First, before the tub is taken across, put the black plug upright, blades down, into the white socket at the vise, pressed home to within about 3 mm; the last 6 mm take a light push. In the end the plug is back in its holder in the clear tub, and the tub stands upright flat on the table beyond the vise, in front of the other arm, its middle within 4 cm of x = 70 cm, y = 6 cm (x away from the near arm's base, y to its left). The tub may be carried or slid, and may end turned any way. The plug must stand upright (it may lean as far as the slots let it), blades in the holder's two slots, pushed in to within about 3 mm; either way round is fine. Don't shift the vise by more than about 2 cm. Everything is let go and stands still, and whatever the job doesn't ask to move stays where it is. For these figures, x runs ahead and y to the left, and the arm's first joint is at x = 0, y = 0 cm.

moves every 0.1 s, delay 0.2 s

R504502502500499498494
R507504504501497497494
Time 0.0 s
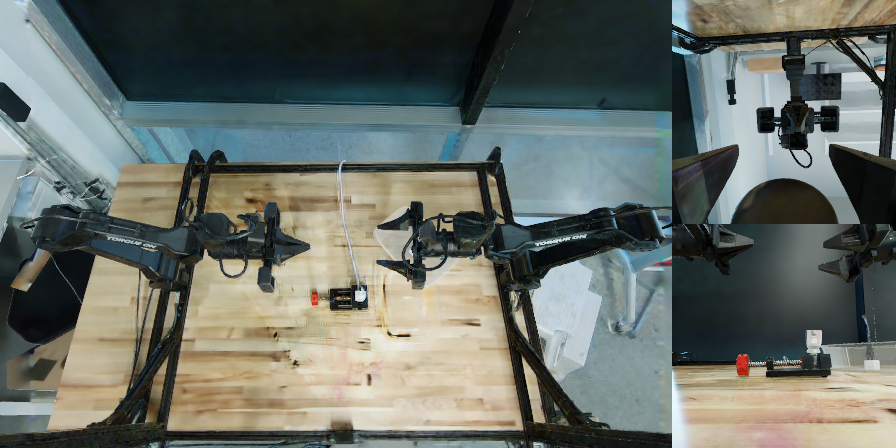C565 R525693330401514504495494400080

R515508508502495493490
R520511511503493491493
R526515513504491488491
R528515515504490488494
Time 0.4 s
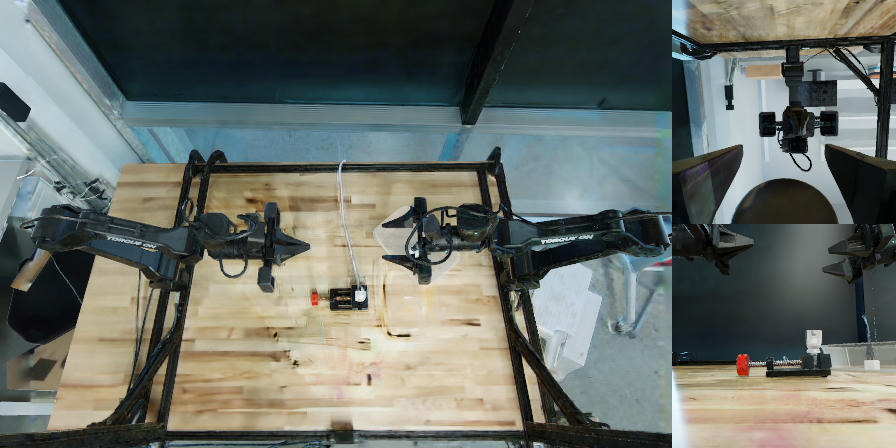C565 R529695332402520501499496400071

R520511510502493491500
R520510510502493491493
R525513514503491489494
R520511511503492491500
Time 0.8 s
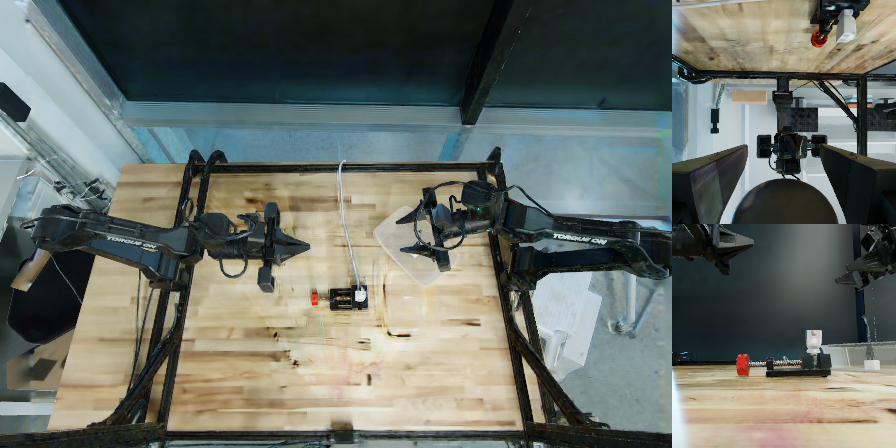C565 R538700338406534491509498400063

R520510510503493492493
R525513514503492489493
R520510511502493491500
R520510510502492491494
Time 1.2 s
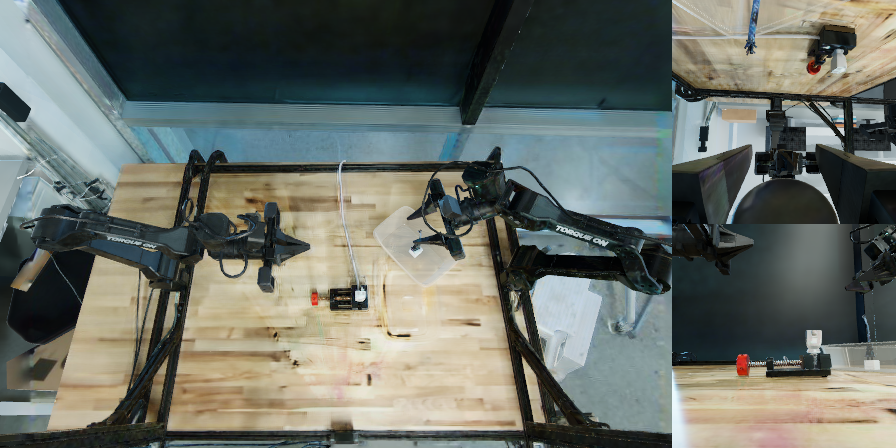C565 R547704344413546483520500402054

R525513514503492489494
R520510511503493492500
R520511511503493492493
R525514514503491489494
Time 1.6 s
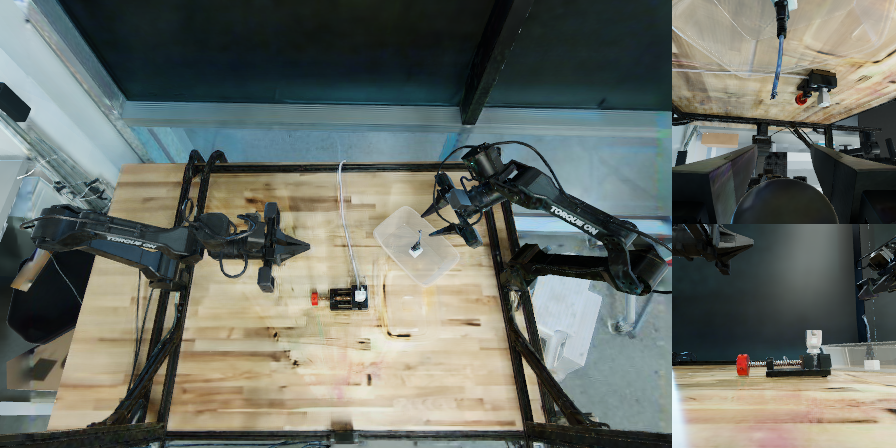C565 R557708349423558475531500405047

R521510510503492491500
R517512509503493492500
R519517512502493490500
R515523509503493491500
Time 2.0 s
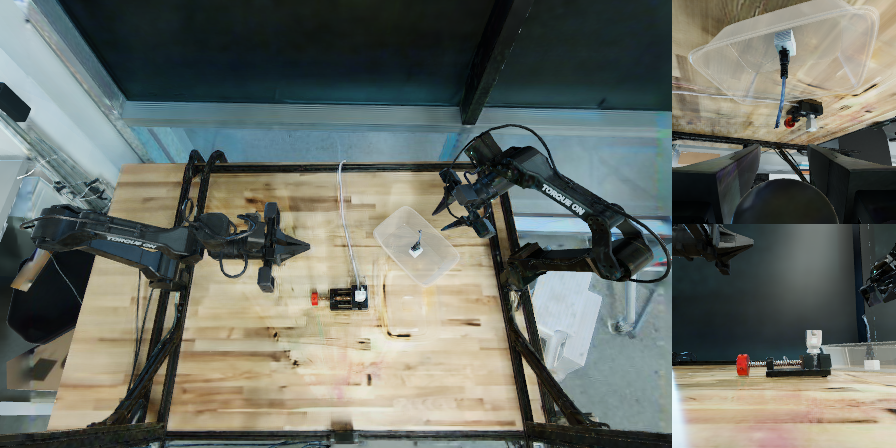C565 R565712353433568470541499409042

R507525503502495493500
R496526498501498496494
R491524495500499498494
R490520494
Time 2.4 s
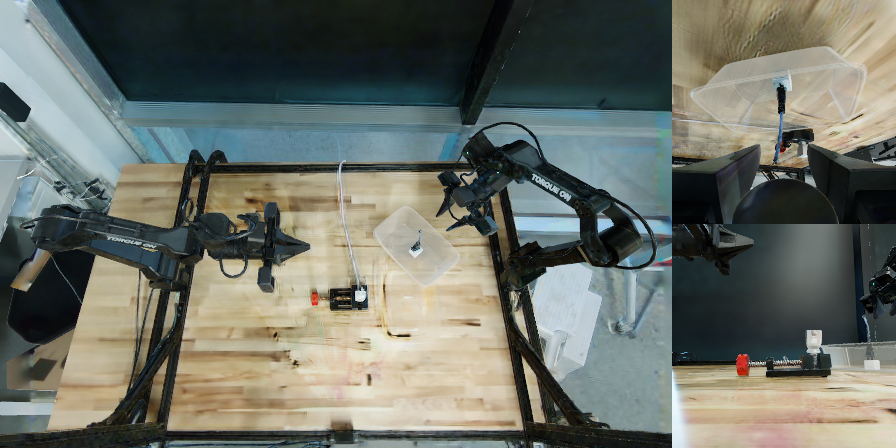C565 R569721356443575467548497412041

R495511497
R496509498
R495510498
R494510497
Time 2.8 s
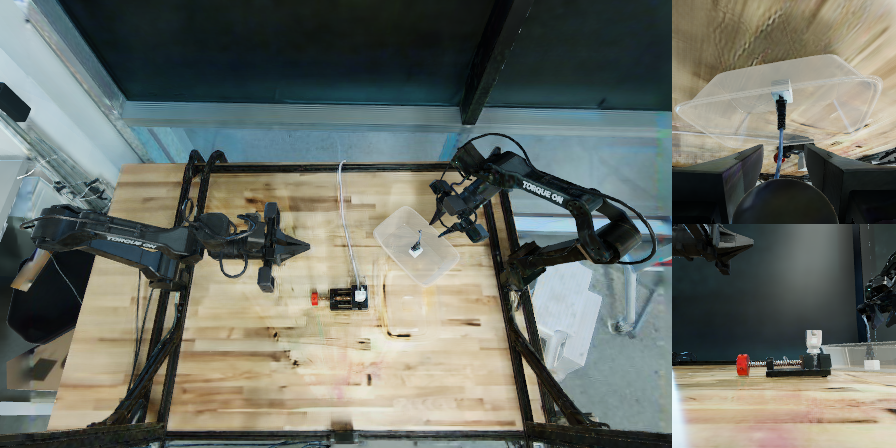C565 R566728354444576466548497413036

R496508497
R497507498
R498506498
R498505498
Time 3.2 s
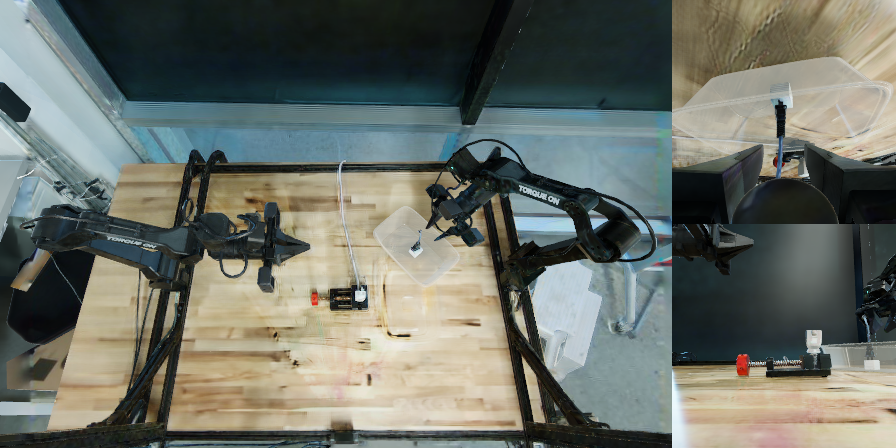C565 R565731353444576466548497413036

R498505498
R497505498
R498505498
R499503499
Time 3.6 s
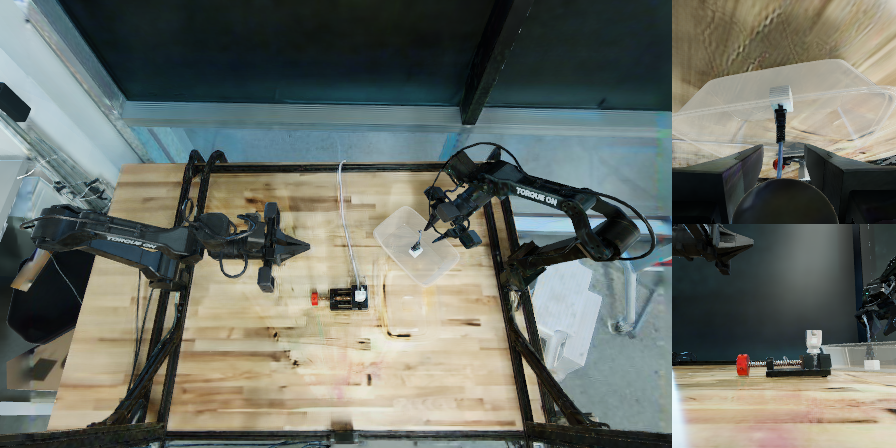C565 R564733352444576467548497413036

hold
hold
hold
R499503499
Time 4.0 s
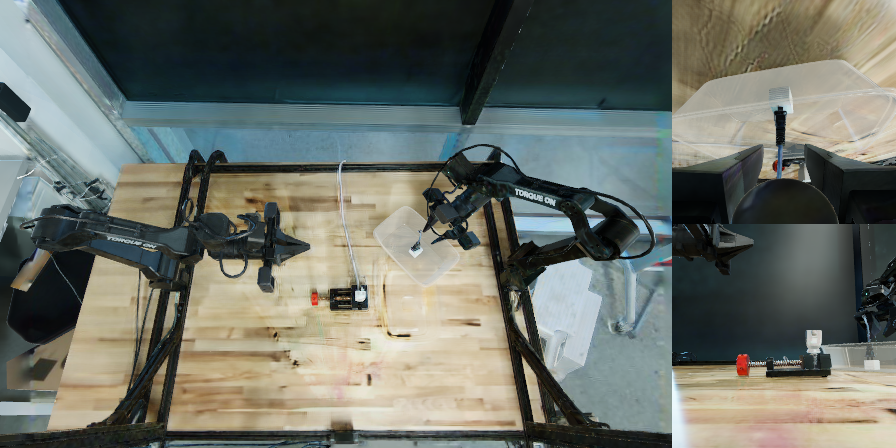C565 R563734352444576466549497413036

R497505498
R492509497
R489513496
R493509497
R494508497
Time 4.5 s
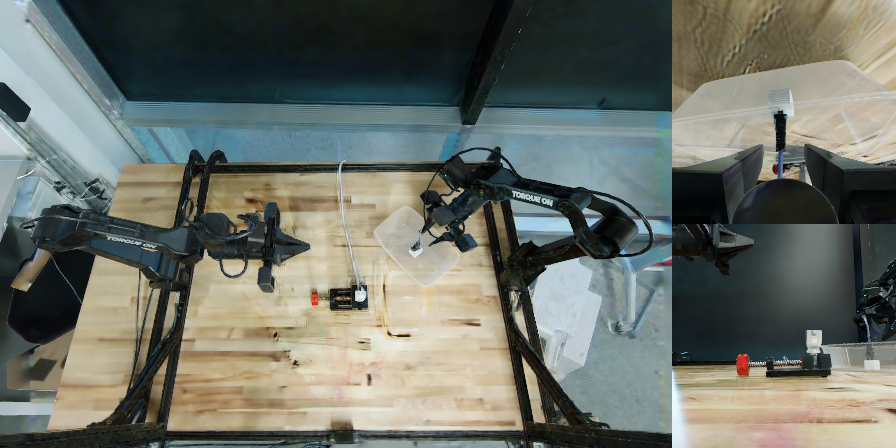C565 R561737351445576467548497413036

R493508497
R493508497
R495507497500501500500
R497504498
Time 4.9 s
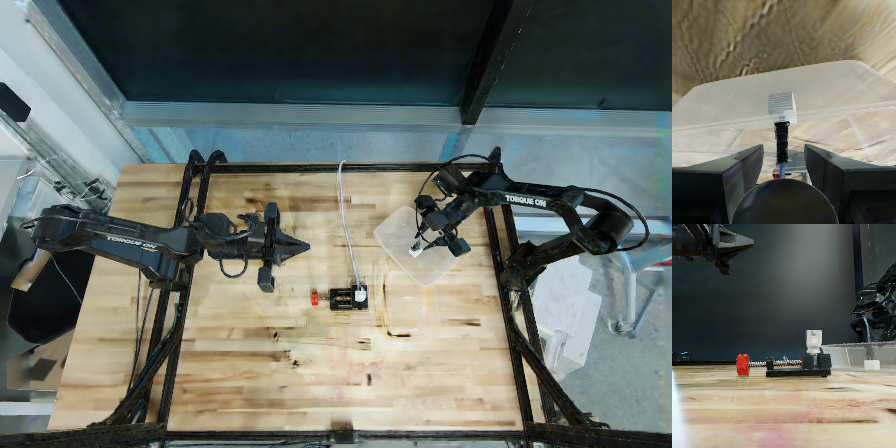C565 R559740350445576467548497413036

R498504498
R497503499
R496504498
R497504498
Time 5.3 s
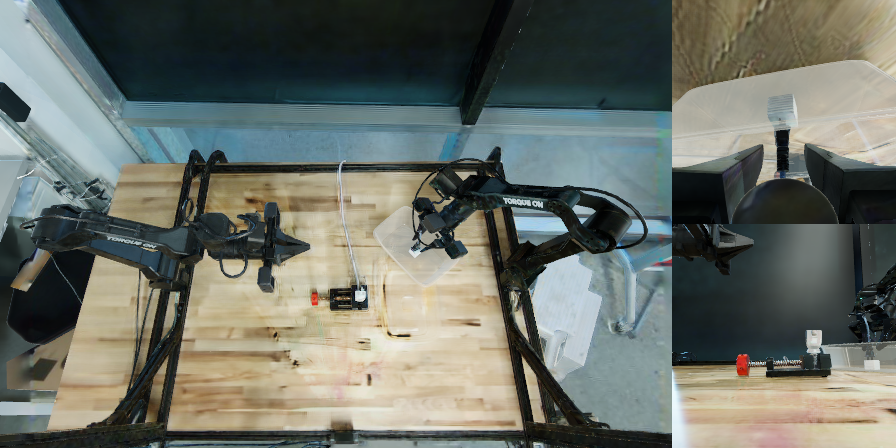C565 R557742349444576467547497412036

R498504498
R498503499
R499502499500500500464
R500501499500500500464
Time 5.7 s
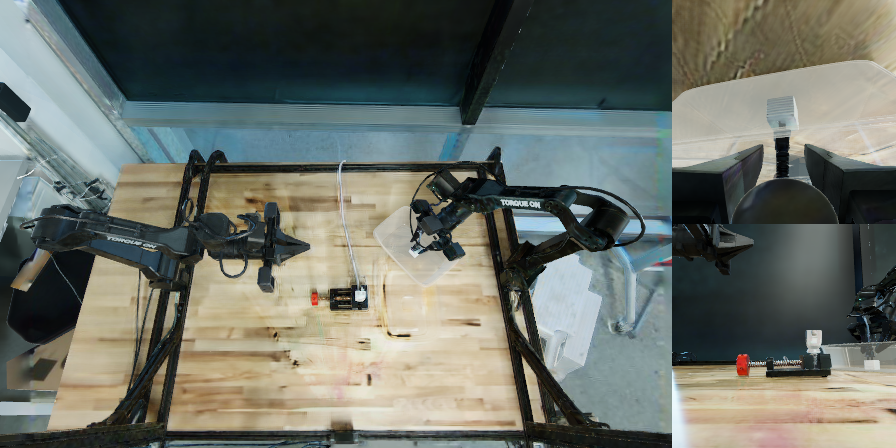C565 R556743349444576467547497412036

R500500500500500500476
R500500500500500500488
R500499500500500500488
R500500500500500500488
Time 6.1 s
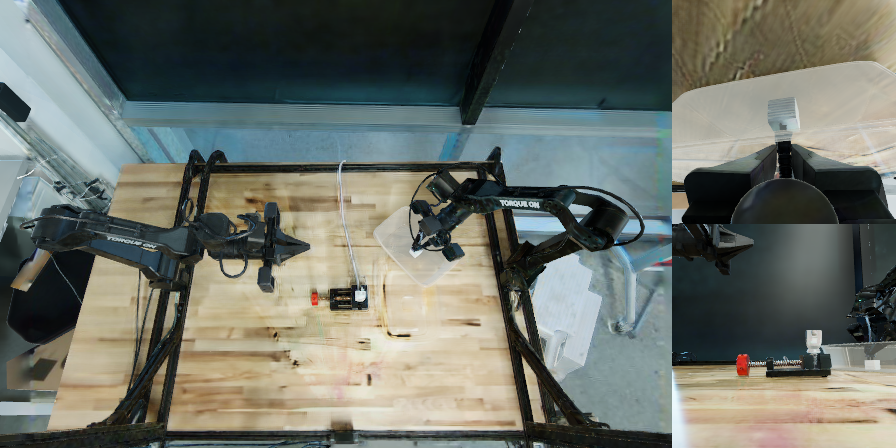C565 R556744349444576467547497412013

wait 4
R500497500
R500494500
R498486499
R497480498
R493472494500502500490
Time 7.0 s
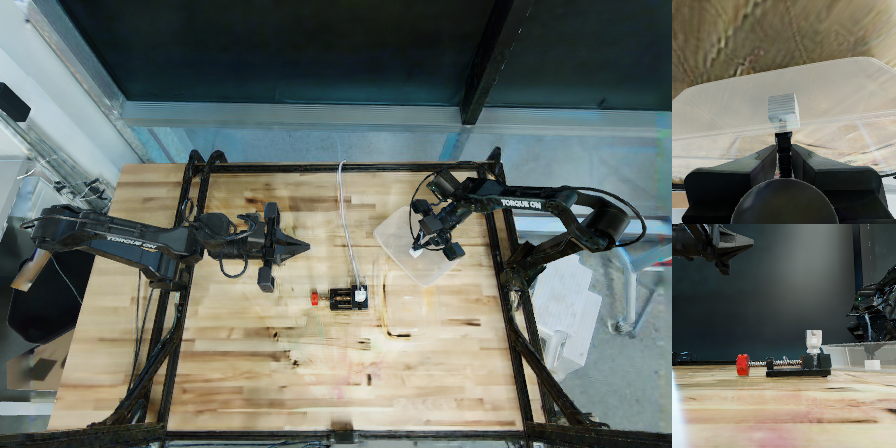C565 R556742348444576467547497412013

R490466491500504500490
R483466485500506500490
R478471481500508500490
R474482477500509500490
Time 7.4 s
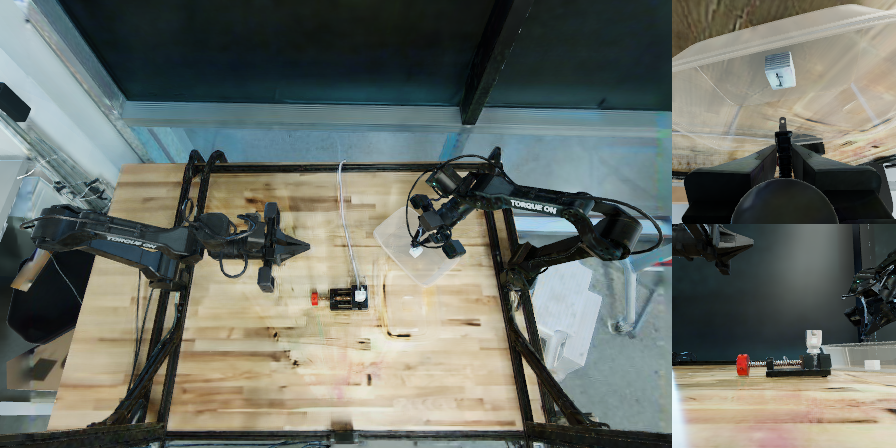C565 R553731346443577470544497410013

R473490476500510500490
R479494481500508501490
R478497482500508501490
R475499479500508500490
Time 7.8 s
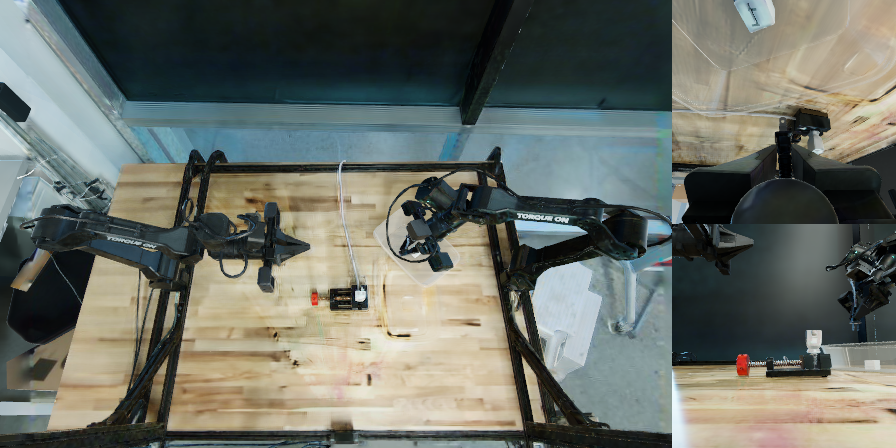C565 R543725337441577477533498406013

R476499479500508500490
R476500479500509500490
R474501478500509500490
R476500479500509500490
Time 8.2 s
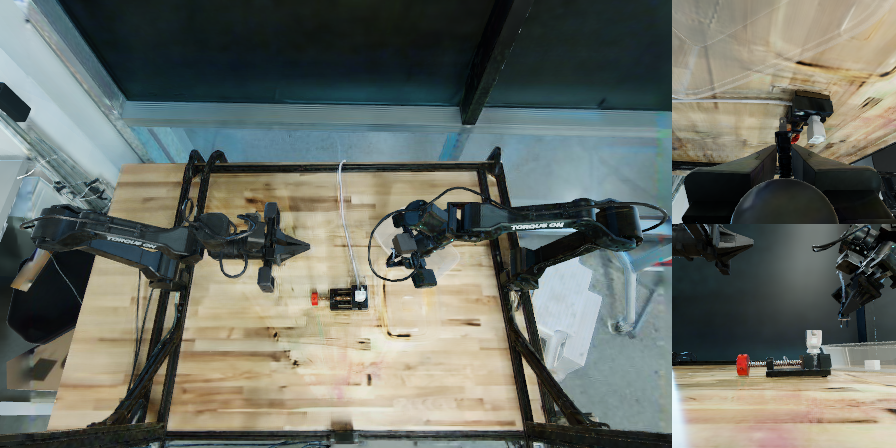C565 R534724329439578485523499403013

R479500482500508500490
R481501483500506500490
R483501486500505501490
R487502489500504500490
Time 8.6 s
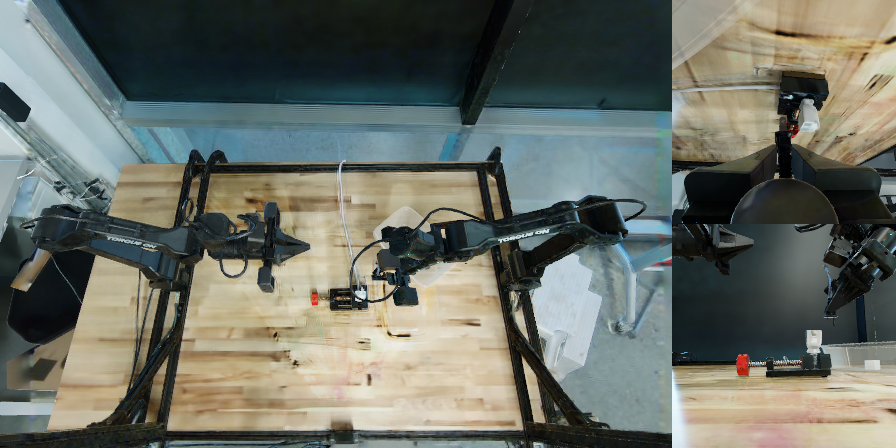C565 R525725320438578493511500401013

R493501494
R494501495500503500490
R494502495
R493502494
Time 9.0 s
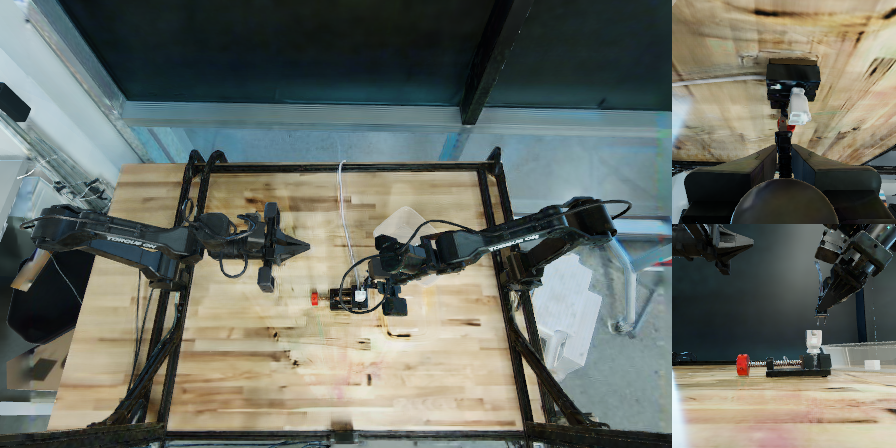C565 R521726317437578496507500400013

R494501496500501500490
R495501496
R496501495500502500490
R498501497
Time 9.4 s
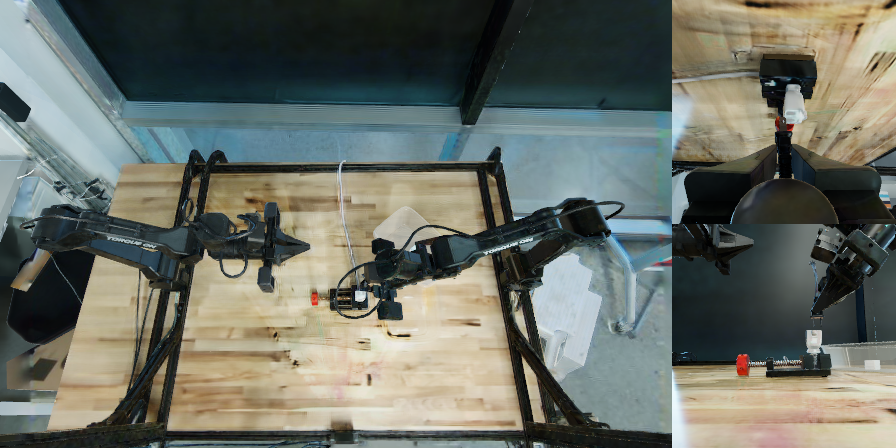C565 R518726315437578498505501400013

R498501498
R497503498
R497502498
R499500499
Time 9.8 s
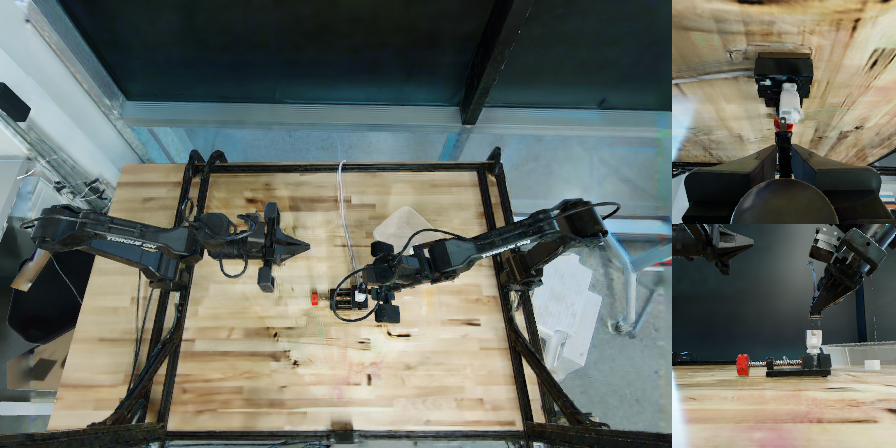C565 R517727314437578499503501400013

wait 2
R499499499
R499499498
R499500498
R499503499
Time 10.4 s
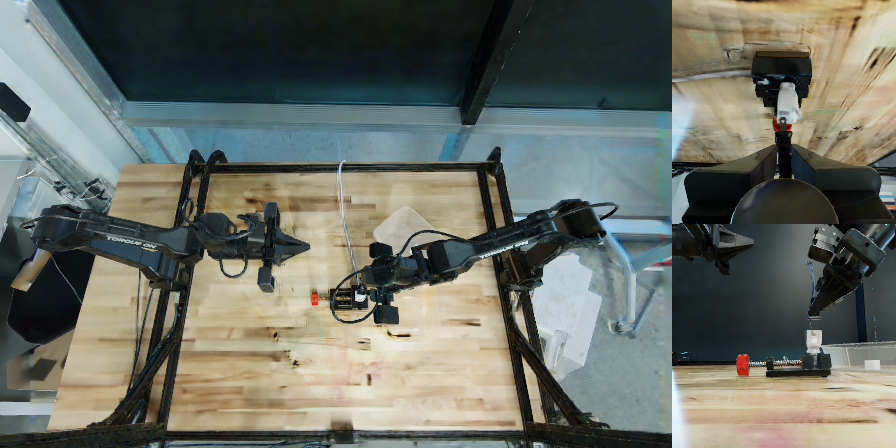C565 R517727313437578499503501400013

R499504500
R500507500
R501506499
R501504499
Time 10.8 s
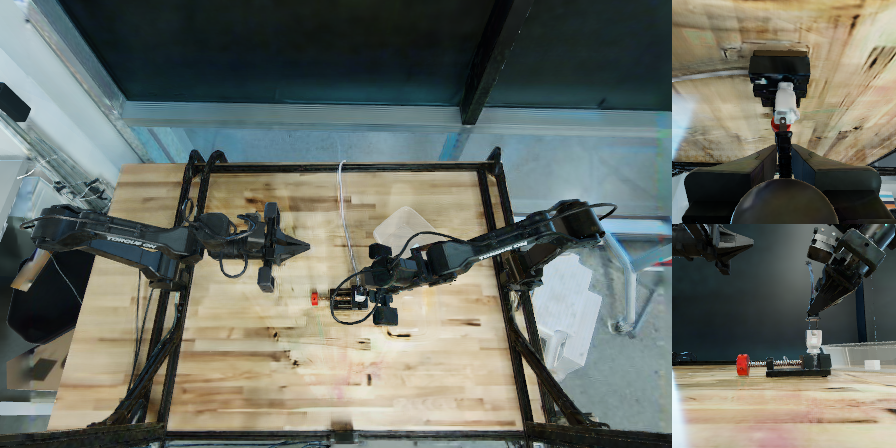C565 R516728313437578499503501400013

R501504500
R500503500
R500503500
R500501500
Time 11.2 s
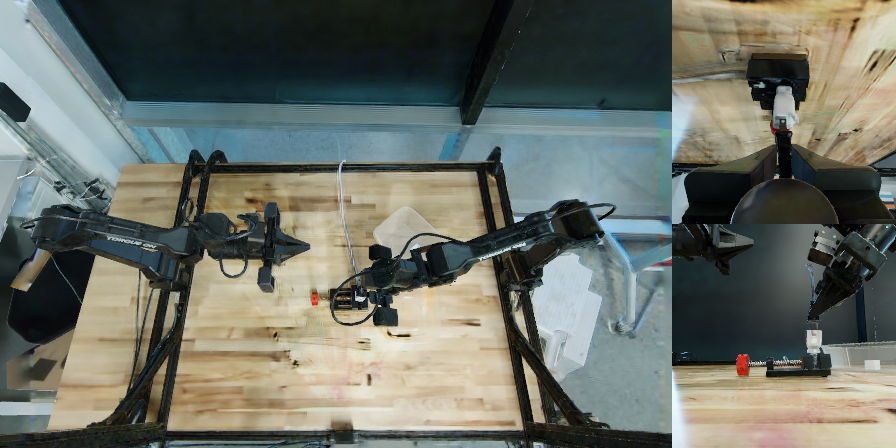C565 R516729312437577499503501400013

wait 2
R500501500
R500502500
R501505501
R501506500
R500506500
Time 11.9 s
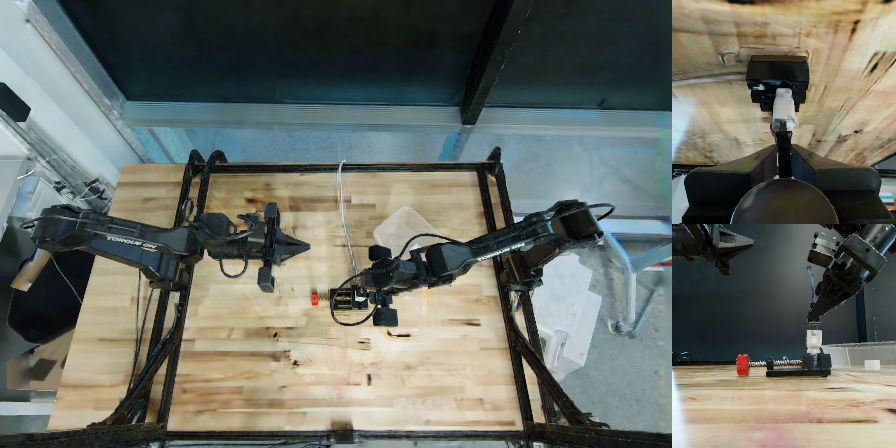C565 R516730312437578499503501400013

R500507500
R500506500
R501505500
R501505500
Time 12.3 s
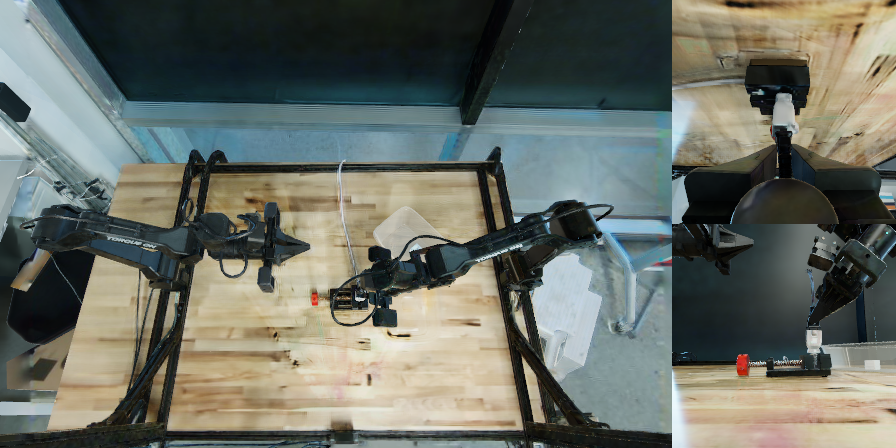C565 R516732312437577499503501400013

R501503500
R501501500
R501500500
hold
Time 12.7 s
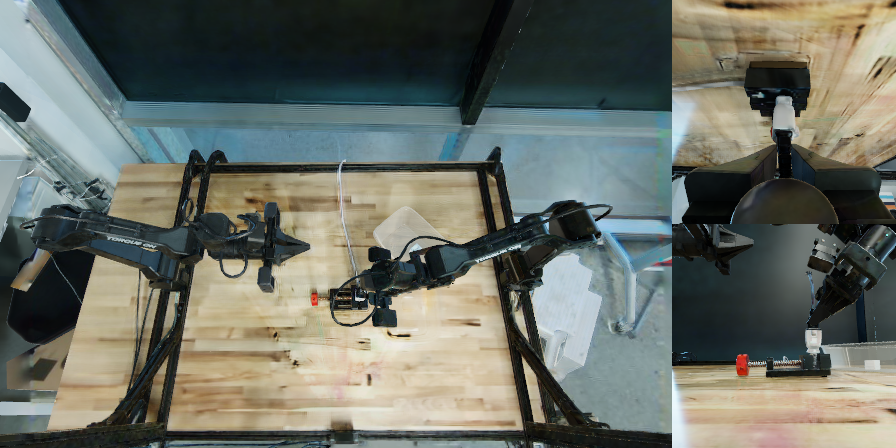C565 R516732312436577499503501400013

R501500500500500500514
R501500500500500500509
R501501500500500500506
hold
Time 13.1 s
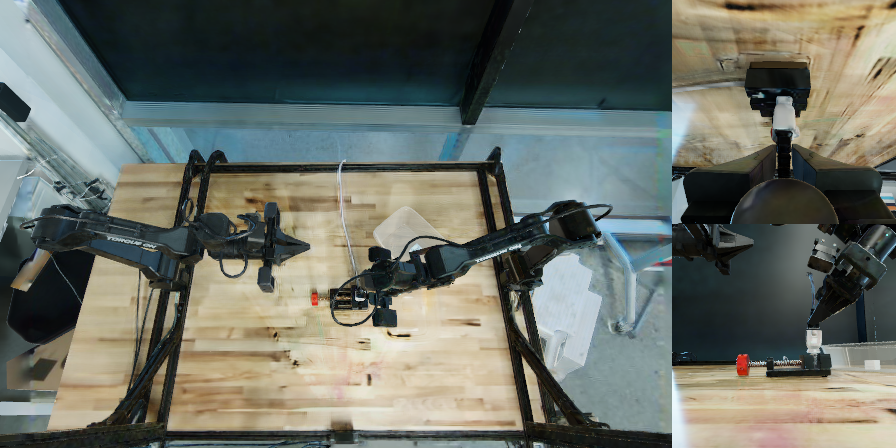C565 R517732312437577499503501400018

hold
hold
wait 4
R500499500500500500479
R500500501500500500479
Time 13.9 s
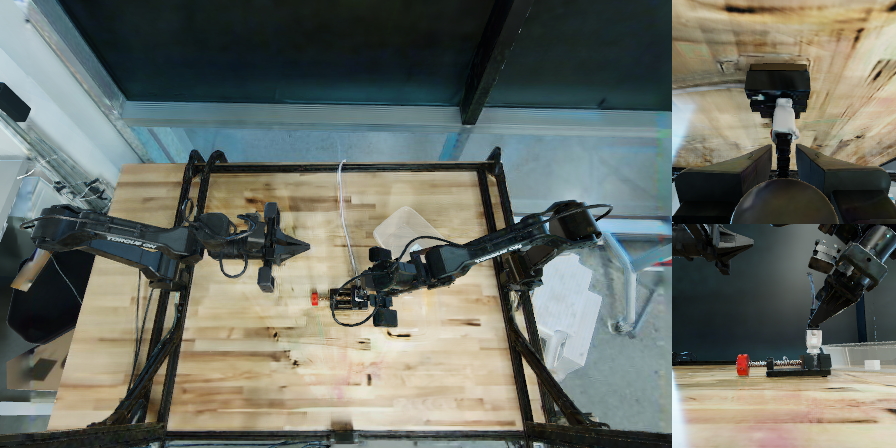C565 R517733312437578499503501400021

R499500500500500500488
R500500500500500500488
R500499499500500500488
R500498500
R499496500
R500491501
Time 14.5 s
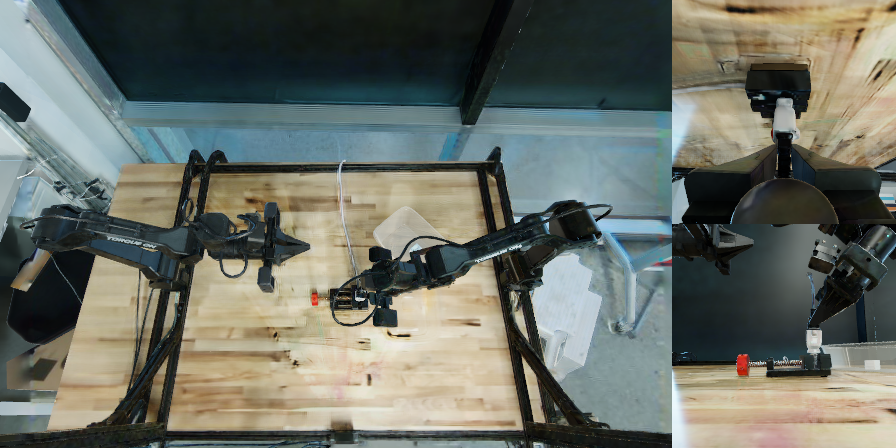C565 R517733313437578499503501400013

R501487501
R508485507500496500490
R515487514500494500490
R522492520500492500490
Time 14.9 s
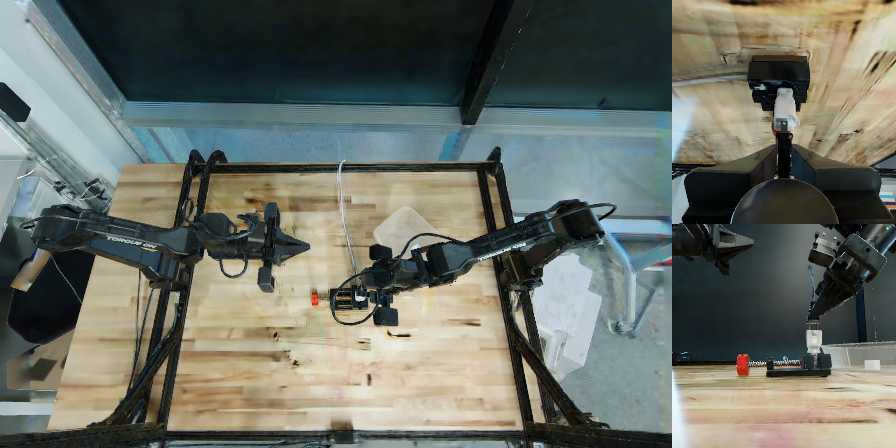C565 R517729313437577499503501400013

R526497522500491500490
R523500519500492500490
R523501519500492500490
R525502522499491500490
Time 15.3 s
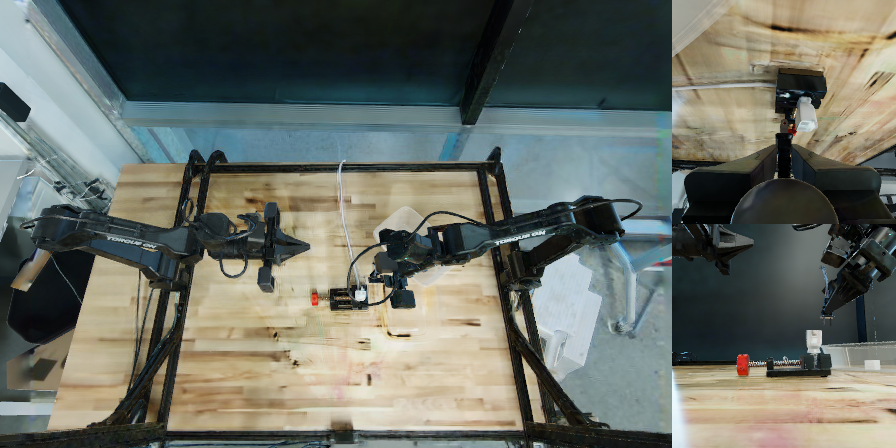C565 R525726321437577491514500401013

R527503524500491499490
R527502523500491499490
R528501523500490500490
R527502523500490500490
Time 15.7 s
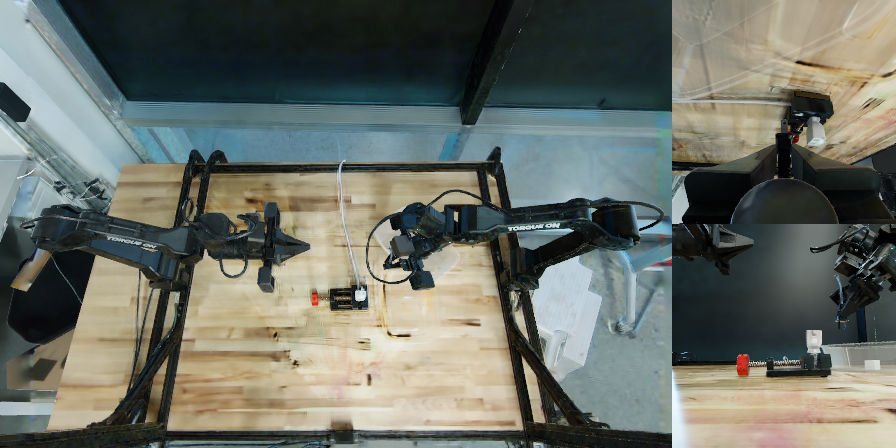C565 R535726330439577483525499403013

R527506523500491500490
R527509522500491500490
R522509519500493500490
R517513515500494500490
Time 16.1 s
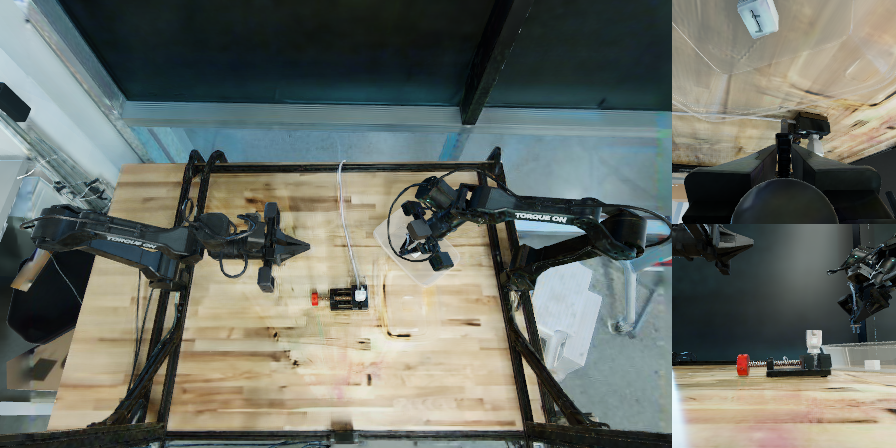C565 R546727340442577475537498407013

R515517513499496500490
R513518511499497500490
R509512507500498500490
R506511504
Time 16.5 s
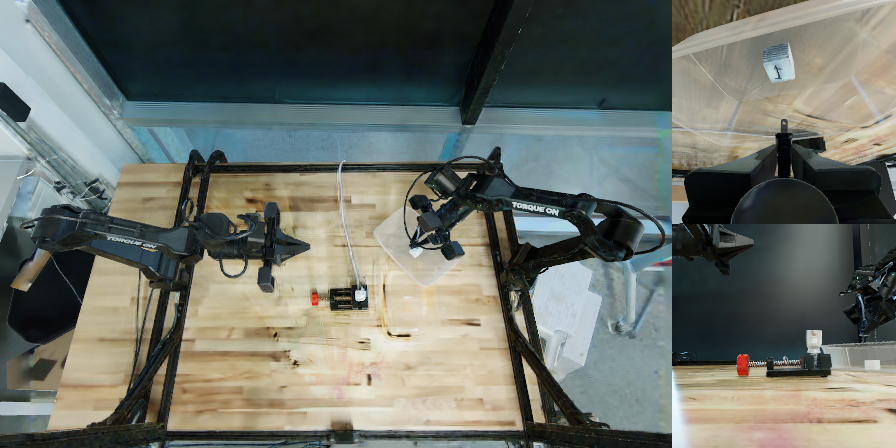C565 R553732346443577470545497410013

R504510503500498500490
R504510503
R503508503
R503507502
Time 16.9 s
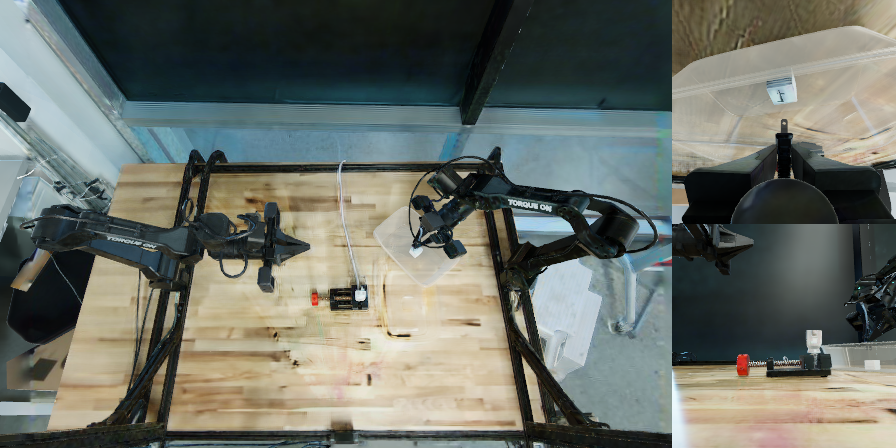C565 R555736348444576468547497412013

R502506502
R501504501
R501504500
R501505500
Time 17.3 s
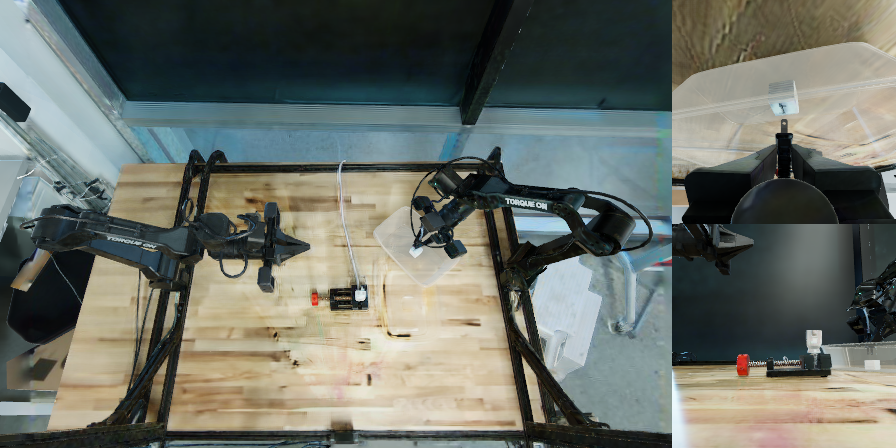C565 R556739349444576468547497412013

R501505500
R500503500
hold
hold
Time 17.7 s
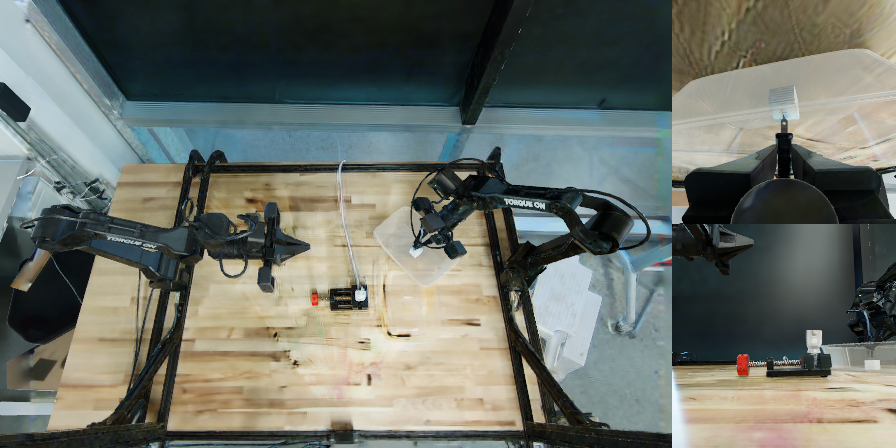C565 R556740349444576468547497412013

hold
R501502500
R501502500
R501504500
R501506500
R500506500
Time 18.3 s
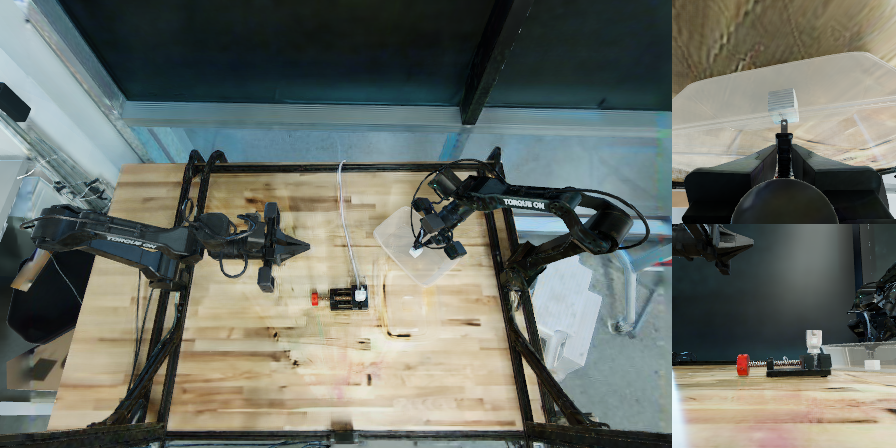C565 R557741349444576468547497412013

R500506500
R500504500
R500503500
R500504500
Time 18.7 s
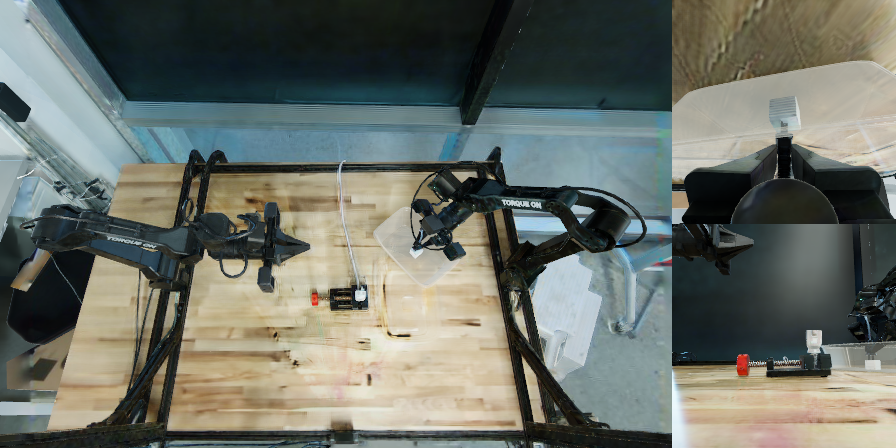C565 R557743349444576468547497412013

R500503499
hold
hold
hold
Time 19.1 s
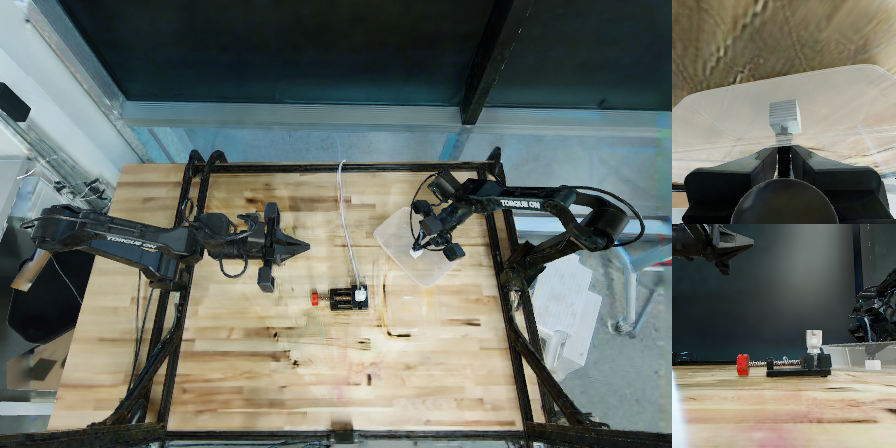C565 R557744349444576468547497412013

hold
R501500500500499500516
R501500500500499500516
R500501500500500500514
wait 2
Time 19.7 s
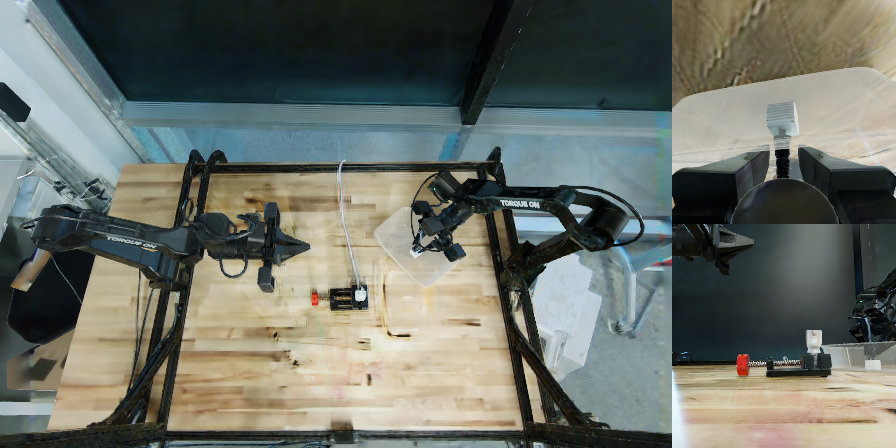C565 R557744348444576467548497412026

hold
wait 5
R503496502501501500500
R505493503501502500500
R510487505502505499500
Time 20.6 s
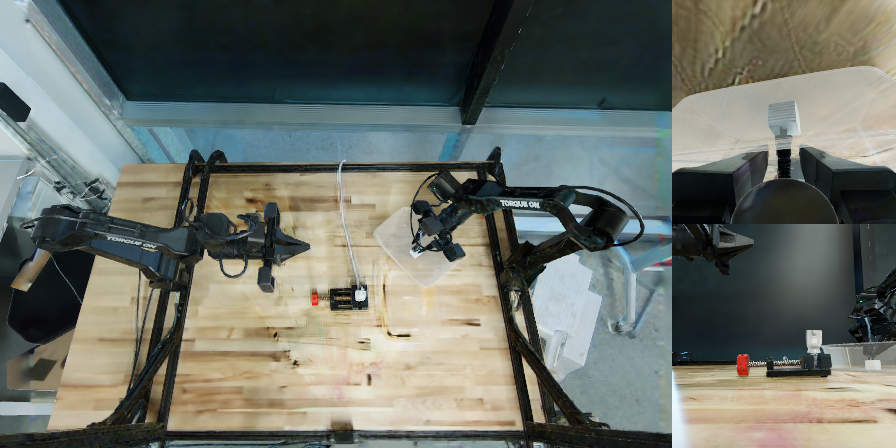C565 R557744349444576468547497412028

R513483507503507499500
R514481505504510499500
R513481501505512499500
R509487494506515498500
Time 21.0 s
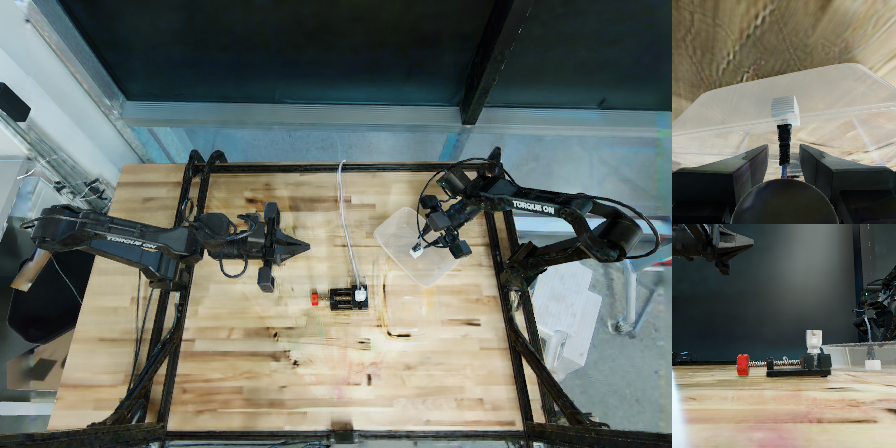C565 R561739351442578474541500409028

R504491489507517499500
R501494486508519499500
R500495485508519499500
R499496485508519498500
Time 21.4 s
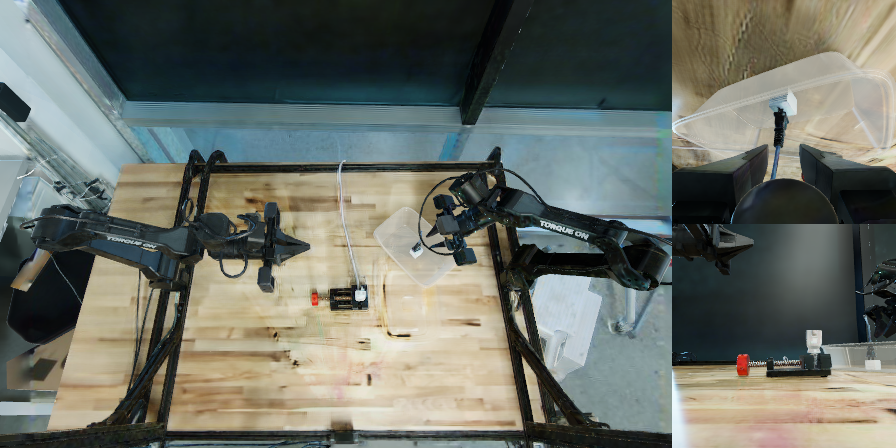C565 R563734348441580494521509403028

R497496485508519499500
R493496485507519499500
R491497486507519499500
R489497487508519499500
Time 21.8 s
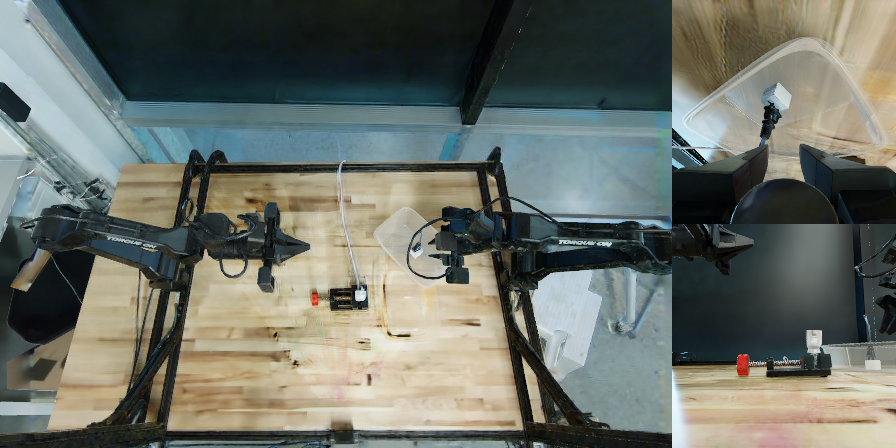C565 R563732342445581519497521402028

R486498487508518499500
R485498487508518499500
R485498487508519499500
R486499487508519499500
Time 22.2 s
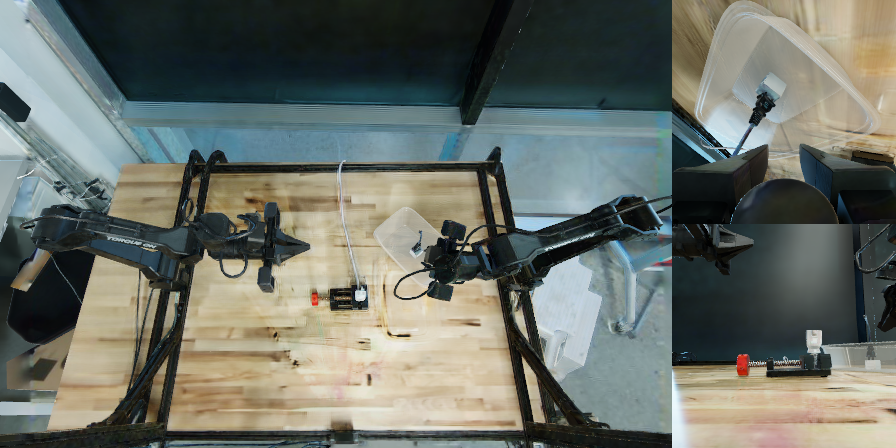C565 R558731336454578542473533410028

R487500488508519498500
R492501492505511499500
R493503494504510500508
R493505495505510499508
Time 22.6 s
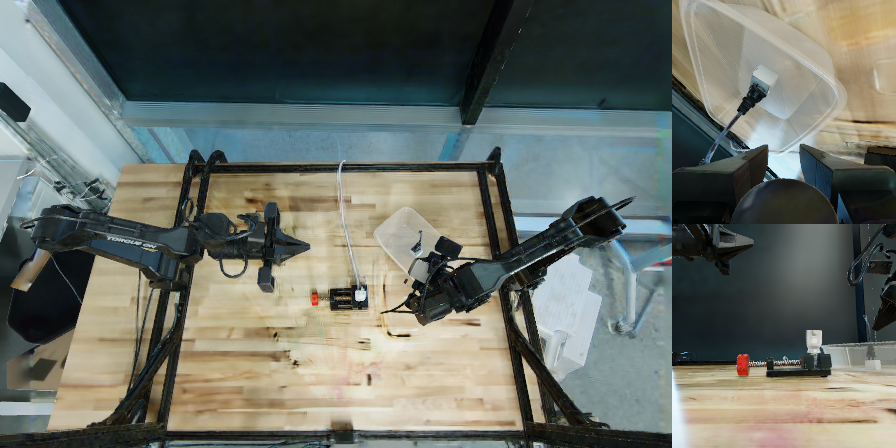C565 R552731331467572561453543423028

R492504494505512499505
R495505496504509499500
R496505497503507500500
R496504497502506500500
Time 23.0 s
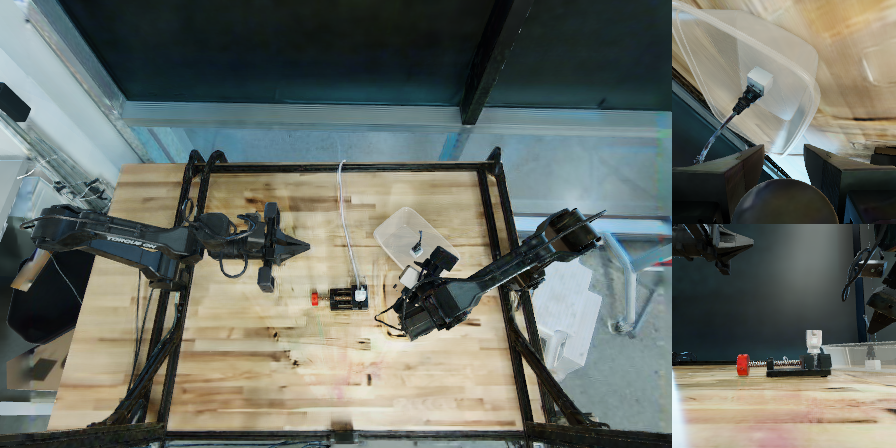C565 R549733329477568569443549434035

R496504497502506500500
R498503498502505500500
R498503499502504500500
R497503498502504500500
